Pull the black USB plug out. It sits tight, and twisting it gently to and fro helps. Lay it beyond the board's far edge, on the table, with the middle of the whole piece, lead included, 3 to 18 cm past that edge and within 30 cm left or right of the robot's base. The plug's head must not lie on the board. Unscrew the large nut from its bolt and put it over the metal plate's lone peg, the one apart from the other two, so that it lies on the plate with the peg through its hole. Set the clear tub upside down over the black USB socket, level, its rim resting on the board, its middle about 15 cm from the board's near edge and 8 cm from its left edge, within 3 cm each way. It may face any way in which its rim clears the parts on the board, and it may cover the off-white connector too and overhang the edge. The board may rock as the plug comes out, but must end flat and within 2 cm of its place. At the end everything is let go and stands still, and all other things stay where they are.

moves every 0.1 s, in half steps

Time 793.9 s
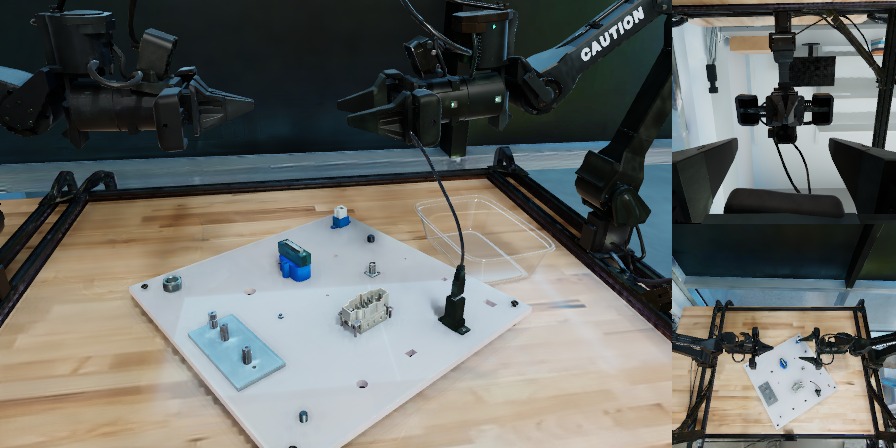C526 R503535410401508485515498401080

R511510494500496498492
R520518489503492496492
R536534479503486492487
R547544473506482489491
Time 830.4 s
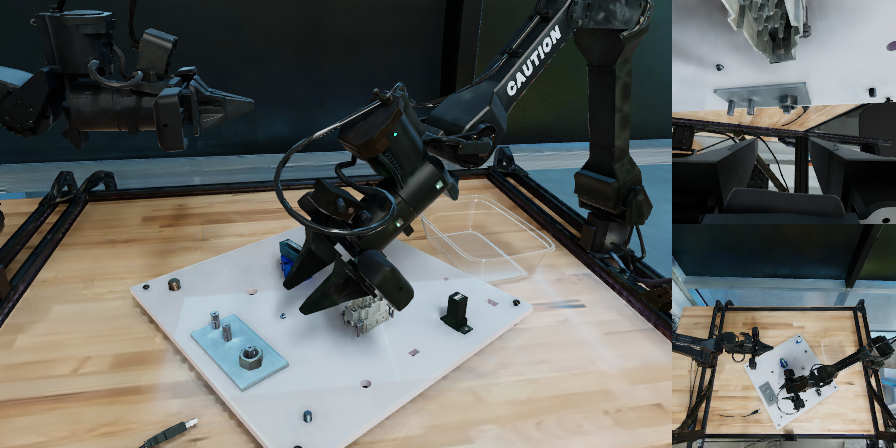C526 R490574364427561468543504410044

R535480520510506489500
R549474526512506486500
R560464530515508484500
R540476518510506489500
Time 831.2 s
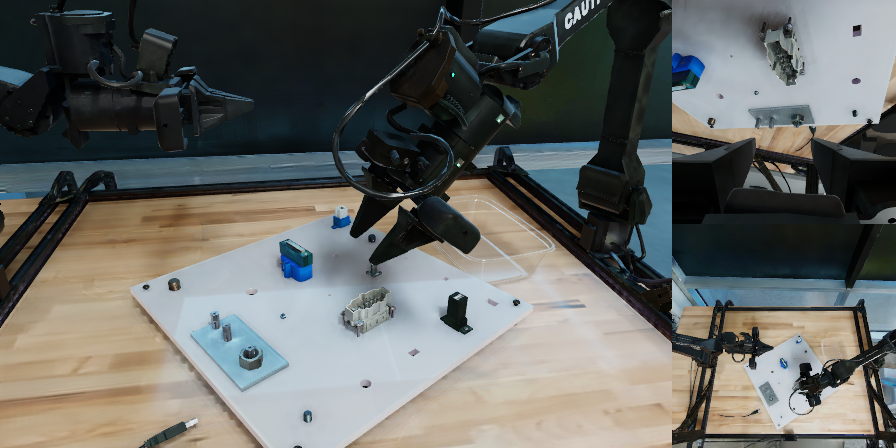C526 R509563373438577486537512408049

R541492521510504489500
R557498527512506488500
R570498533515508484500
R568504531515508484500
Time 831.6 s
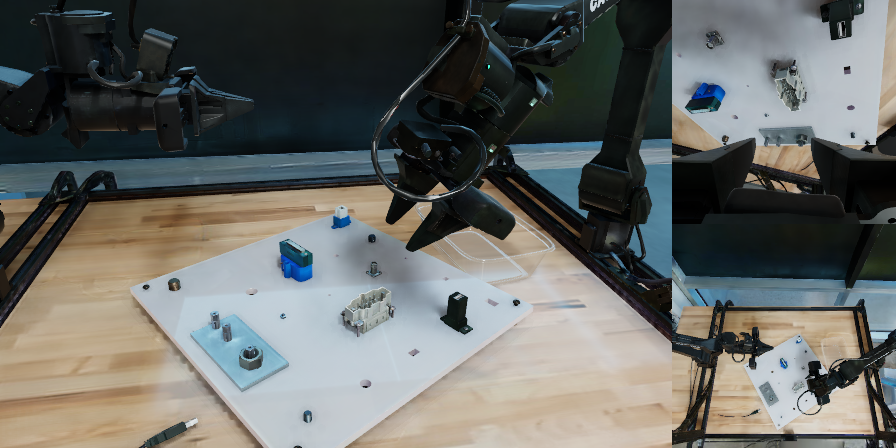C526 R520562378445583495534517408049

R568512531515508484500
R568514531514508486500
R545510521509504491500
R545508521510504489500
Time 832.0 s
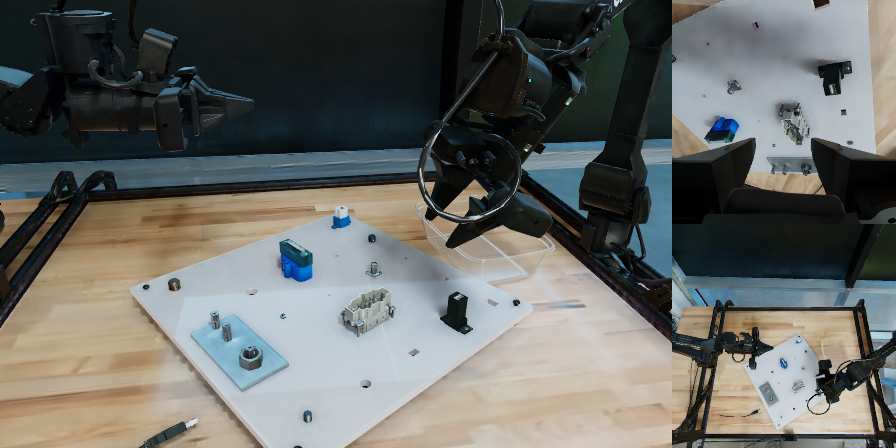C526 R532564383452587504532522408049

R557512527512506488500
R568514529514506486500
R545510521510506489500
R546508519510504489500
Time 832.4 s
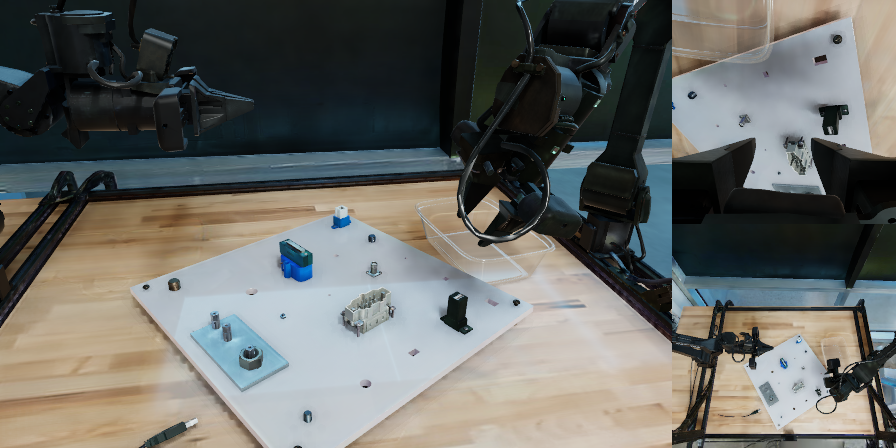C526 R542566388460591513530527408049

R557510527512506488500
R568514531514506486500
R546510519507506491500
R543510521509504491500
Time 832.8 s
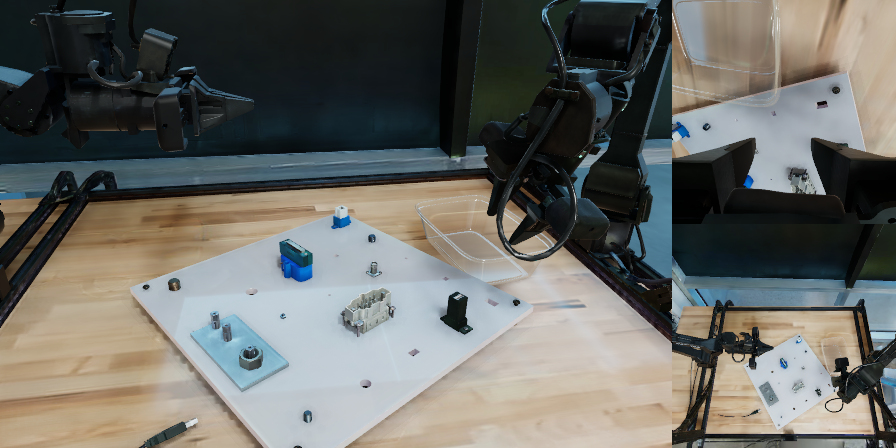C526 R553568393467592521529531409049

R555514527512506488500
R561516528515506484500
R540510518510506489500
R524514516507504491500
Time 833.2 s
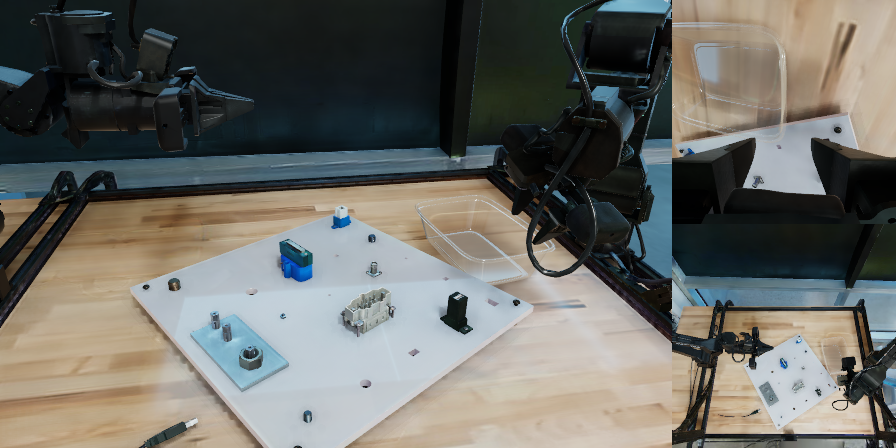C526 R562570397475592529528536411049

R519522519509504491500
R517524519510504489500
R514518514507504491500
R513516510505502493500
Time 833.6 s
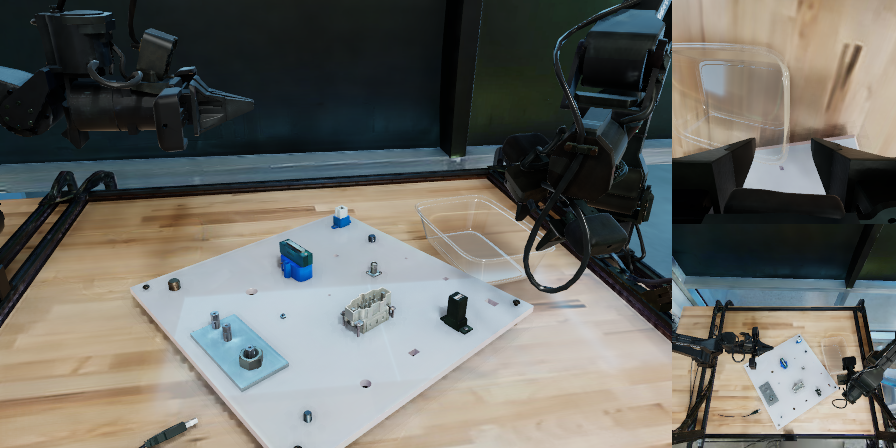C526 R565574400481592535528539412049

R509510507505502497500
R503508505505502497500
R499510504
R499512506503502496500
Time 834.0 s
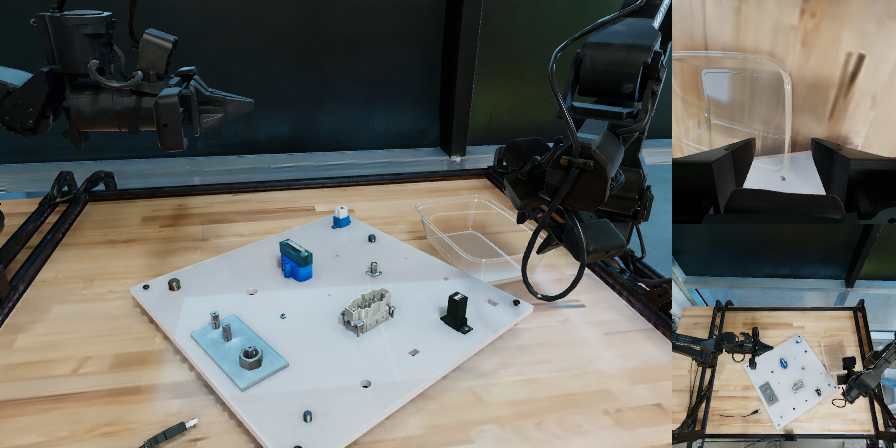C526 R566576402484591538527541413049

R499512506503502496500
R499510506505502497500
R499508504
hold
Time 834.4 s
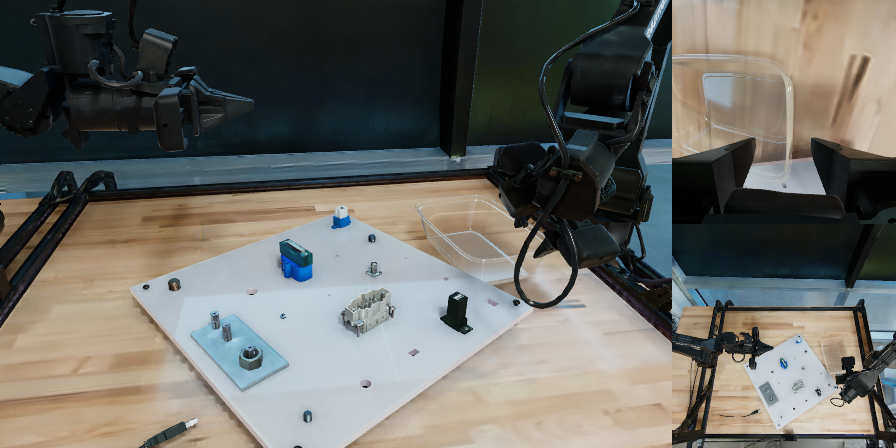C526 R566578403487591540527542413049

hold
hold
hold
R499512504500500498496
R498522510
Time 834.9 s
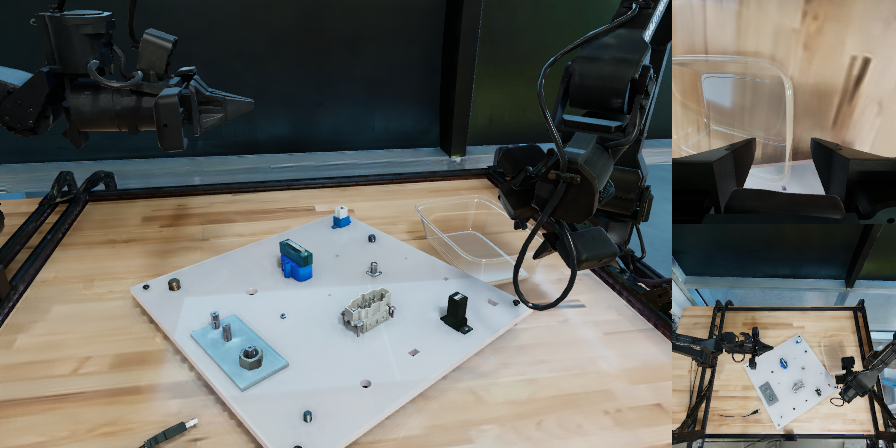C526 R566579403487591540527542414048

R493540517500500500492
R491552521500500500494
R493546519
R496534514
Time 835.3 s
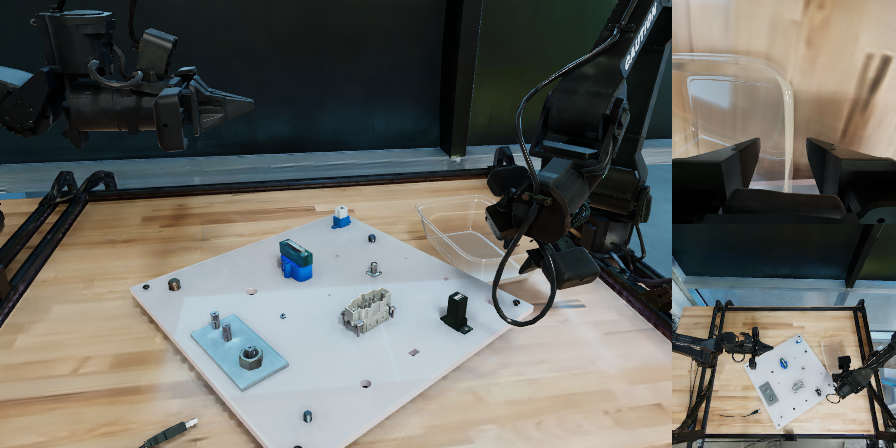C526 R565588407487591540527542413040

R499516508500498500460
R498506502500500500460
R498500500500500500473
R500500500500500500493
